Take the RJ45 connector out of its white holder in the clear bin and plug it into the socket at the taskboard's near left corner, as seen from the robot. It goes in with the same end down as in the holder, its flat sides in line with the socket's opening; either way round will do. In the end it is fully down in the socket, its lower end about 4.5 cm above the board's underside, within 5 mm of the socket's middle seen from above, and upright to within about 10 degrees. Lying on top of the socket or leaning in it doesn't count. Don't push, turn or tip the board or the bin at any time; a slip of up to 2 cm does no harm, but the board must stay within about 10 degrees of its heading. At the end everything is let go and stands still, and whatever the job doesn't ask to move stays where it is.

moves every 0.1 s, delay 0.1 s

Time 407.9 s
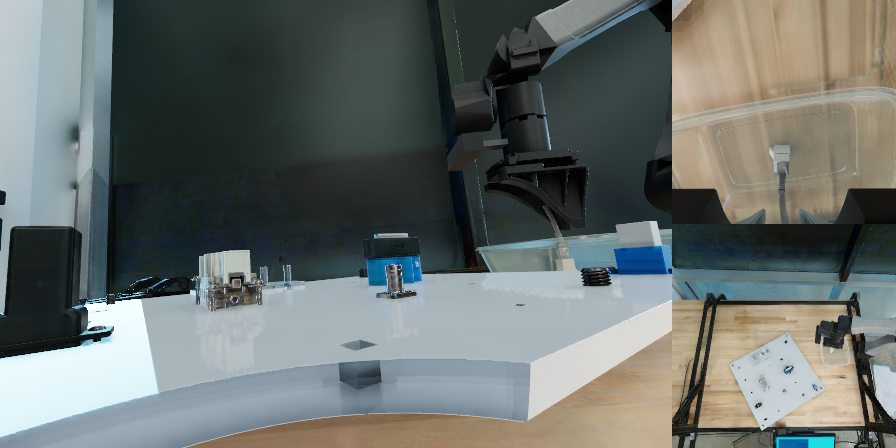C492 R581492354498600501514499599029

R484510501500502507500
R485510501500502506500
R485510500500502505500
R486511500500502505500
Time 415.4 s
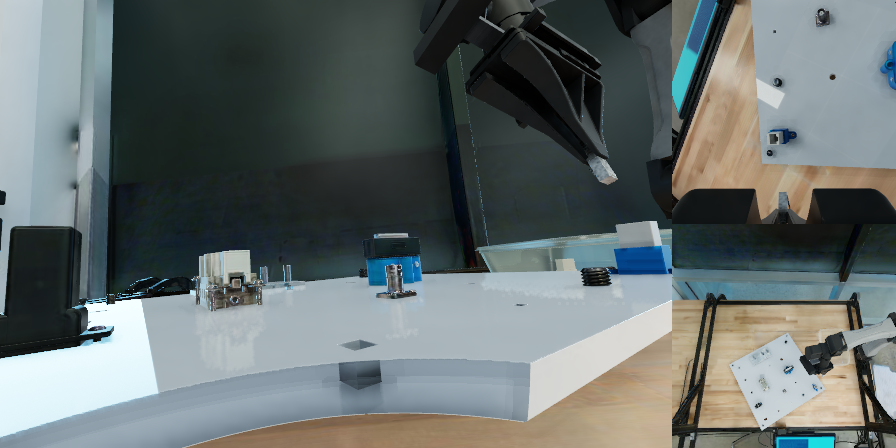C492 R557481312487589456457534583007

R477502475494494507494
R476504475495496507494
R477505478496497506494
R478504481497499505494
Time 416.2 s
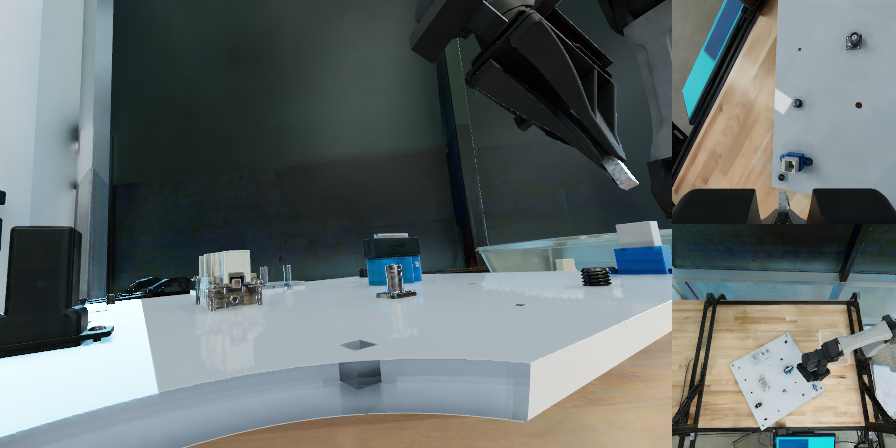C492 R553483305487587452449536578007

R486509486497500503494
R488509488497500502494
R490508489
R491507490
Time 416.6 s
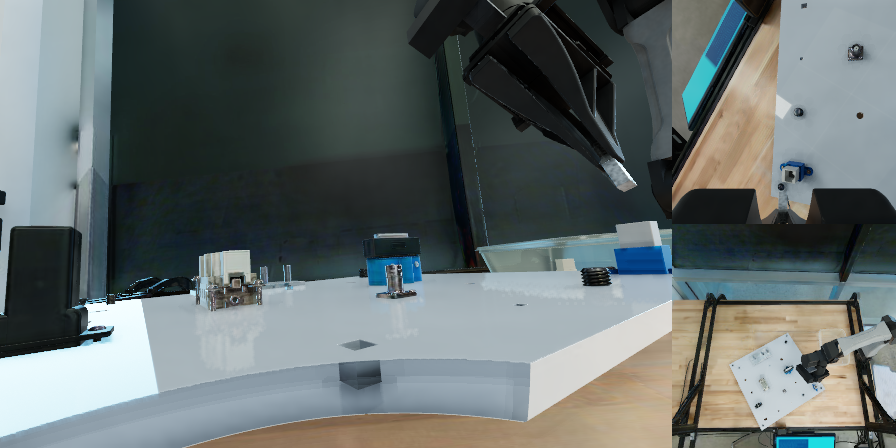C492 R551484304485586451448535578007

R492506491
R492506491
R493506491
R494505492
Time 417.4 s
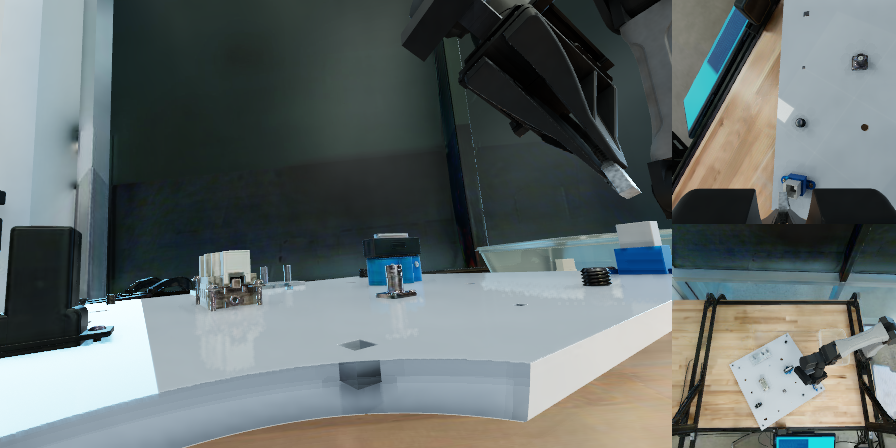C492 R549486302484584449448537577007

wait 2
R500503500
R500506500501500498494
R499508499501500497494
R499509499501499497494
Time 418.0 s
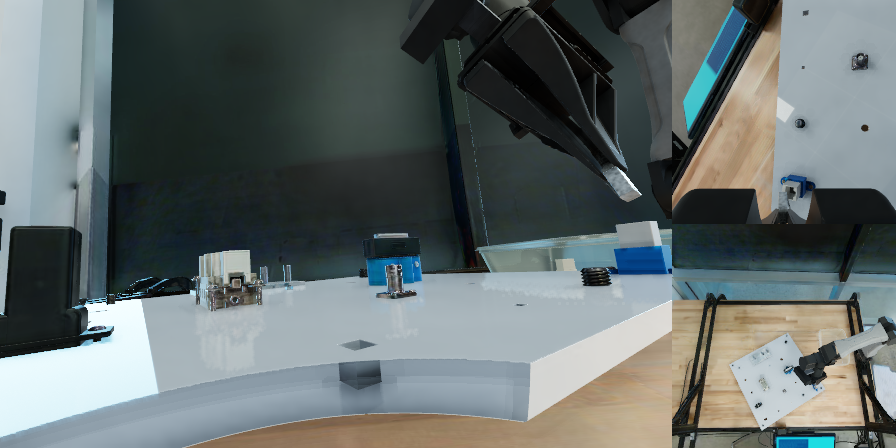C492 R549487302485585449448537577007

R499507499501499497494
R498505499
R498502499
R497501499500500500494
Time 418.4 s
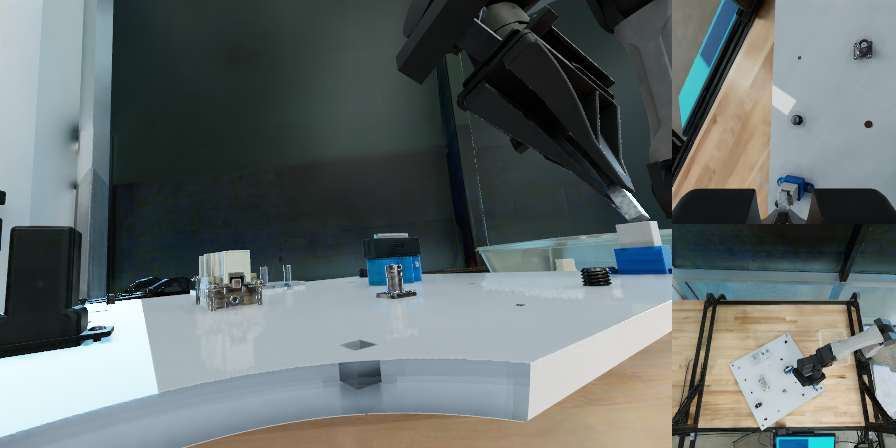C492 R549490302489586450450538578007

R497499499
R498499499
R498499499
R498499499
R498499499
R498499499
R498499499
R498499499
R498499499
R498499500
R499499502
R501499505500501500494
R502499506
R502499509500503500494
R503499510
R503500510
R503502510
R504504509
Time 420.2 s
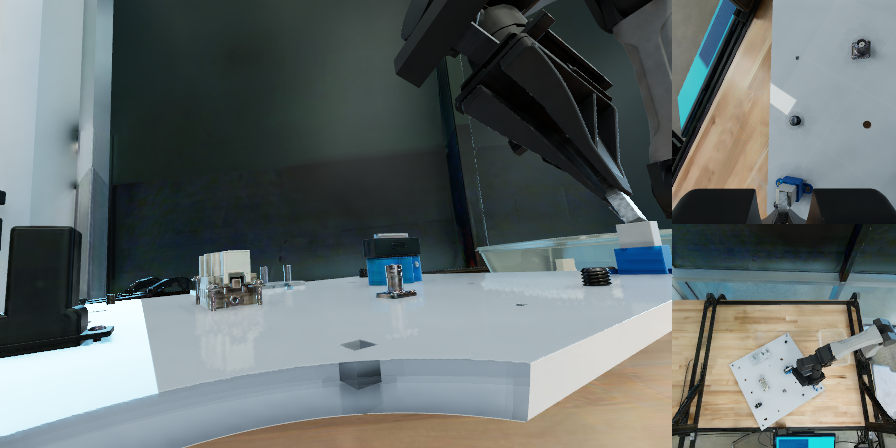C492 R549490302489586450451539578007

R503506508500502499494
R504505508
R504504508
R504504508
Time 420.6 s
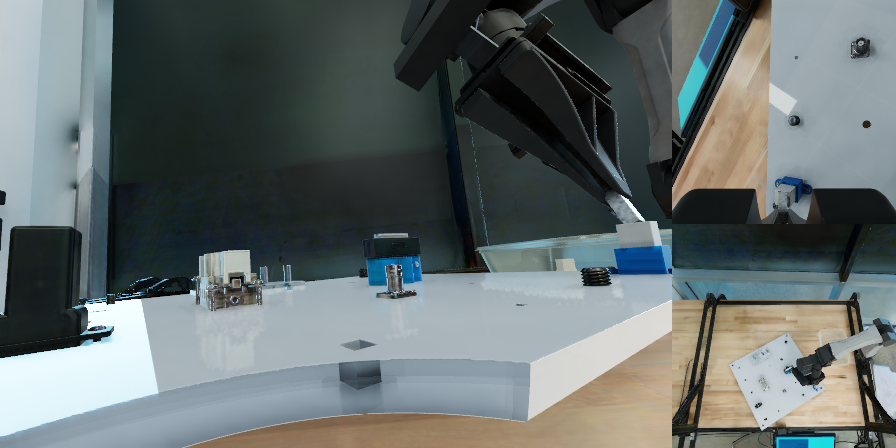C492 R549491302489586450451539578006

R504504508
R500500500500500500494
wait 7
R500501501
R501502502501500500494
R501503503503500500494
R501504504506500500494
R501505505509500500494
R501506506513500500494
R502505505516500500494
R502505505517500500494
R501506506518500499494
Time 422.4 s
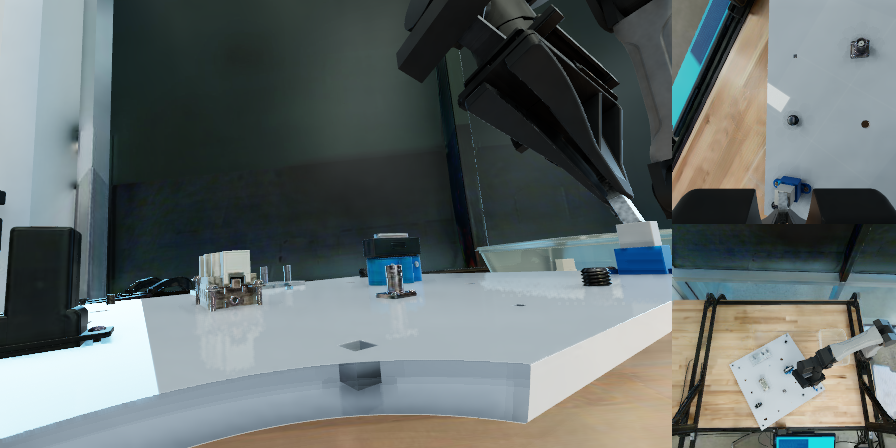C492 R549491301488589456450533580006

R501506506518501499494
R501506506518501499494
R502505506518501499494
R502506505518501499494
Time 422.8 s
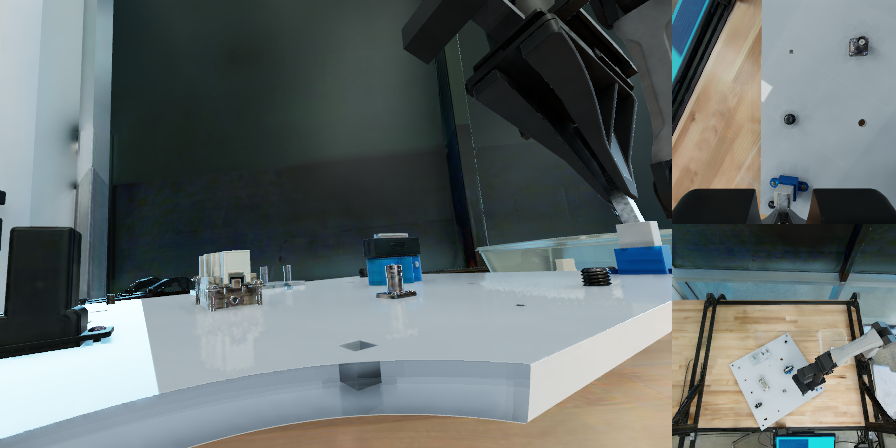C492 R549491301489594468449523583006

R501506504518501499494
R501506504517501499494
R501505504516501499494
R501502503514501500494
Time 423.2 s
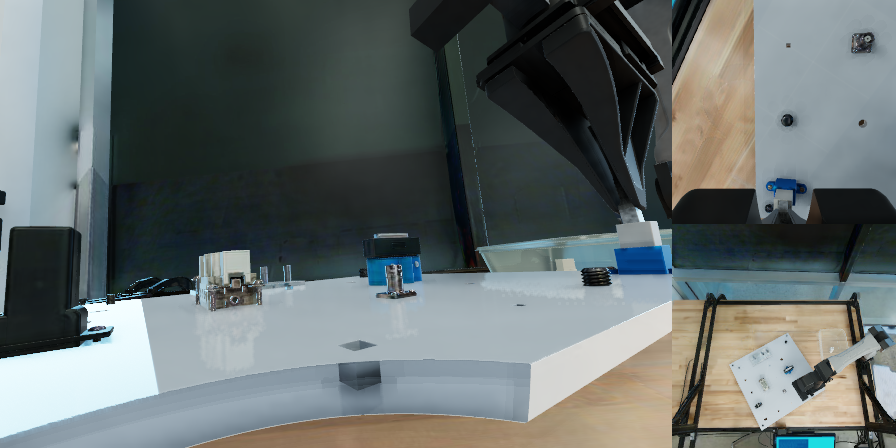C492 R549493300490598481448511585006

R500499502513501501494
R500500502511501500494
R500501501509501500494
R500501501506501500494
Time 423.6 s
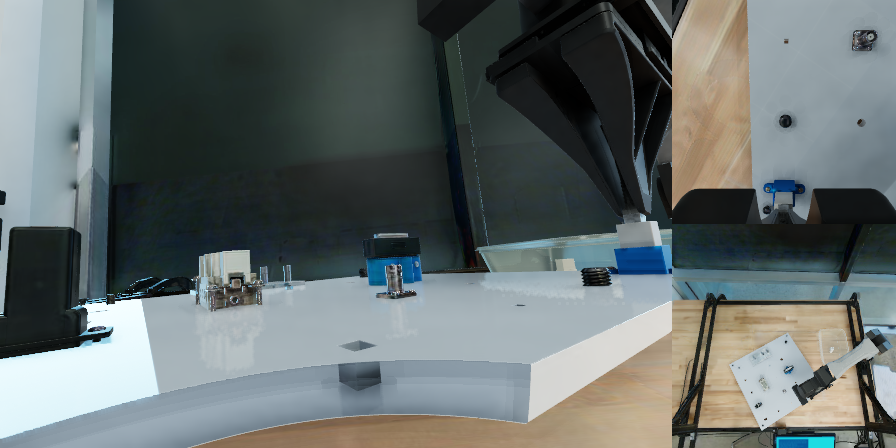C492 R549494299490599491448503586007

R500500501504501501494
R500500501503500500494
hold
R500500500500500500494
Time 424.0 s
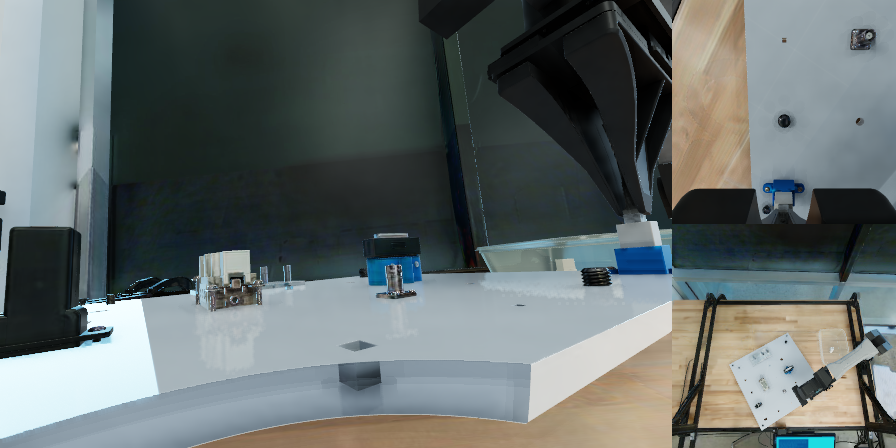C492 R549494299490599493449501586006

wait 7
R500500500500500500522
R500500500500500500522
R500500500500500500520
hold
R500497500
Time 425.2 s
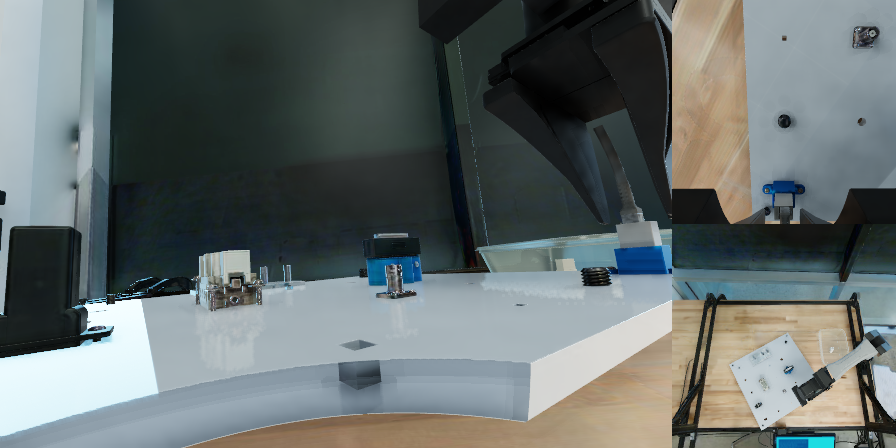C492 R549495299490599493449501586029

R500497500
R500497500
R500497500
R501490501499500502505
R502483501499500502505
R505468504498500505519
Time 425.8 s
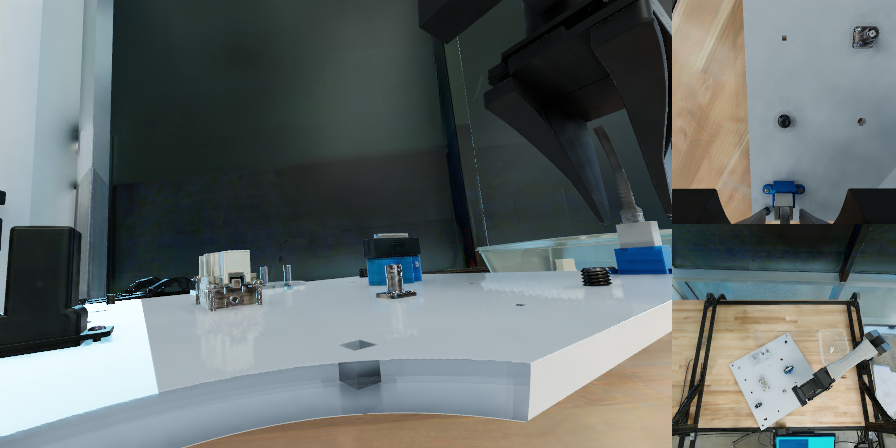C492 R549495299490599493449501586030

R509453507497500507515
R512445509496500508519
R513446511497501508510
R512465510499501504507
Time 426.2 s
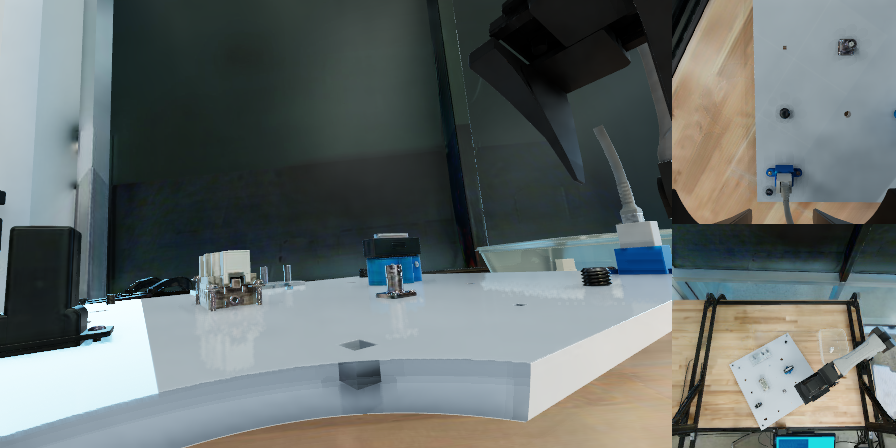C492 R550484300483598489449501586056

R511482510
R510493508
R508495507
R507495506
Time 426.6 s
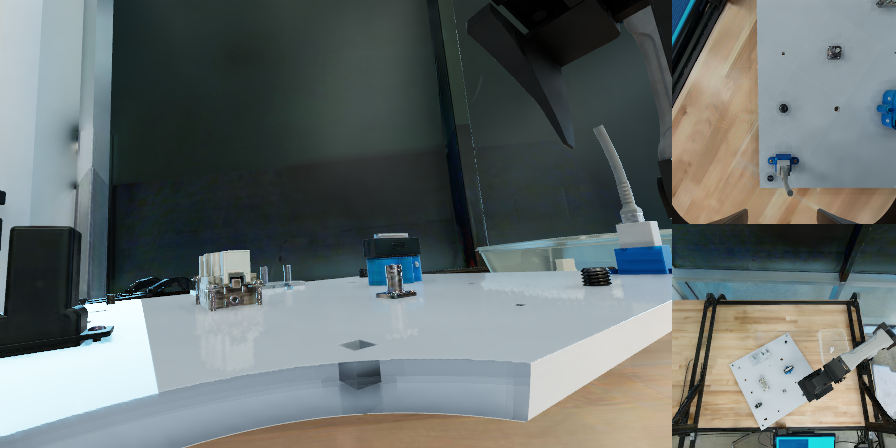C492 R551479301480597488449501586059

R506494506
R505494505
R503494503
R501494501
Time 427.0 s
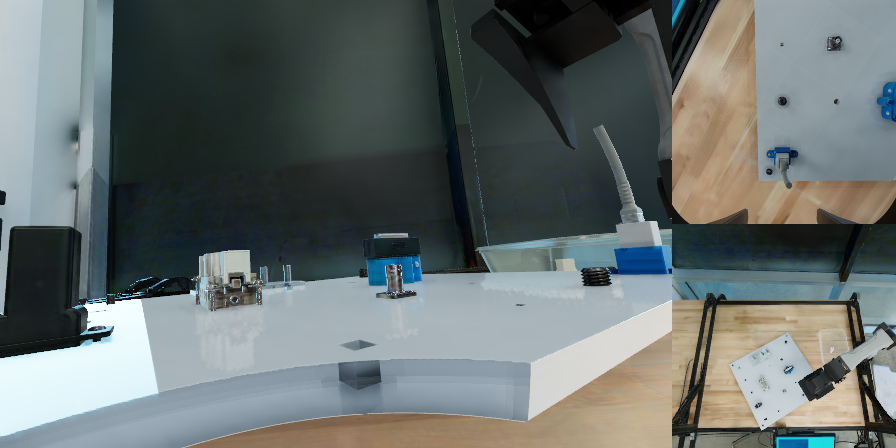C492 R553479302483598490449500586059

R499495500
R499497499
hold
hold
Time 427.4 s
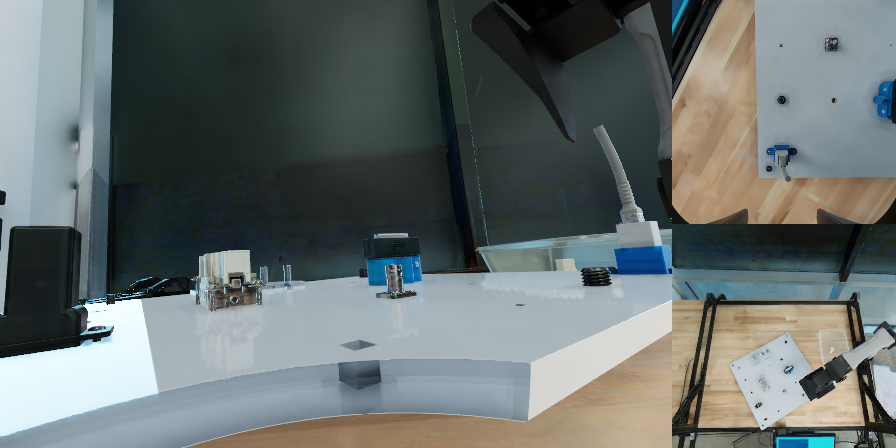C492 R553477302482598489449500586059

hold
hold
hold
hold
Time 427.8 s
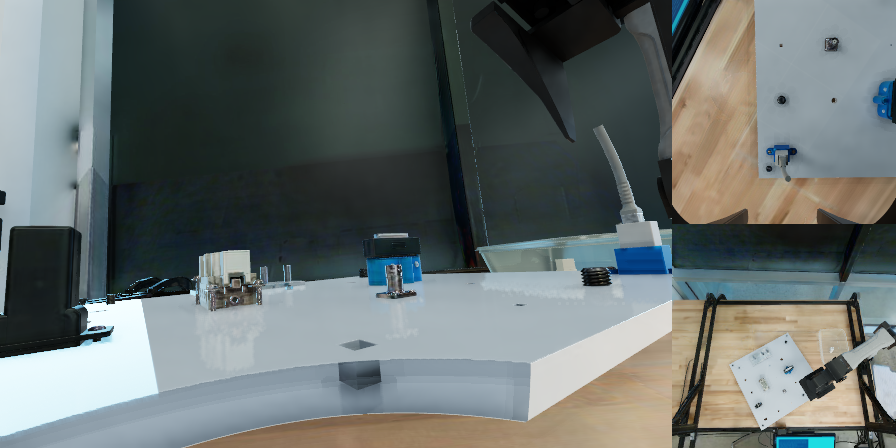C492 R553477302481598489449500586059

hold
hold
hold
hold
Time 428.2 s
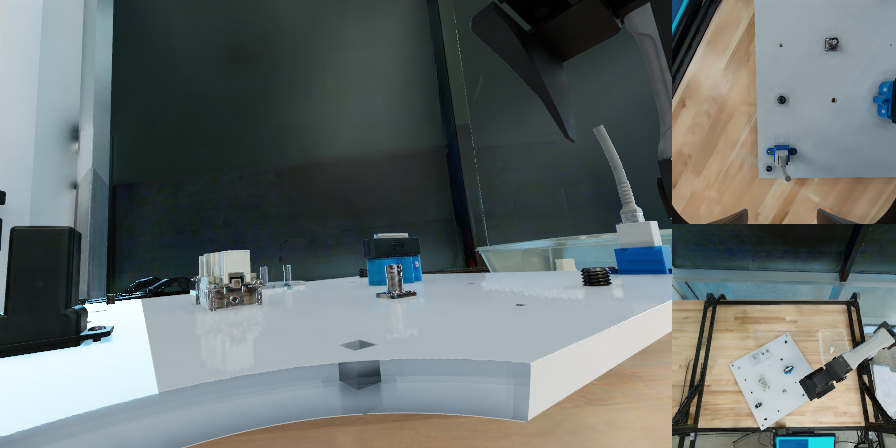C492 R553477302481598489449500586059

hold
hold
hold
hold
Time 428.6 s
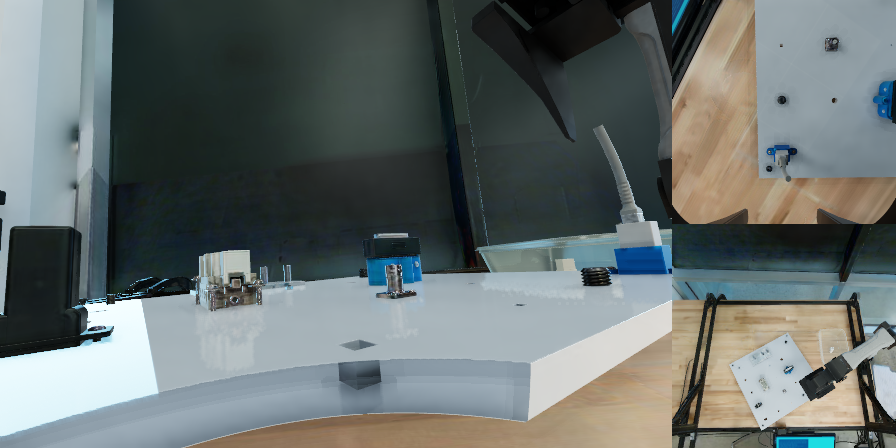C492 R553477302481598489449500586059

done
